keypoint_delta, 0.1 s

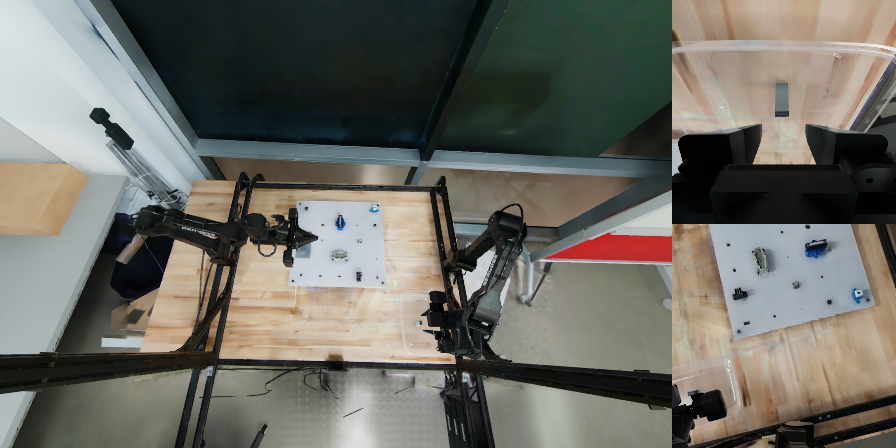R 322 947 77, -49 87 -1, 1 -1 -100, 44. Camera 1029, 1 90 43, 100 -1 0

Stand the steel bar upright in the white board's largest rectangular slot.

R498506500502502496502502507
